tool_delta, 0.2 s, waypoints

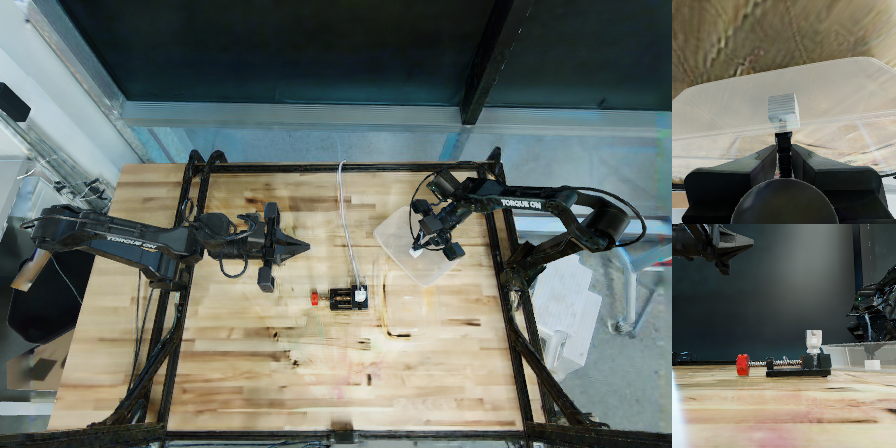R 216 966 391, -57 76 -32, 47 -2 -88, 13. Camera 1019, -1 90 43, 100 1 0

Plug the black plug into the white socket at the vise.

R455505474499499499487
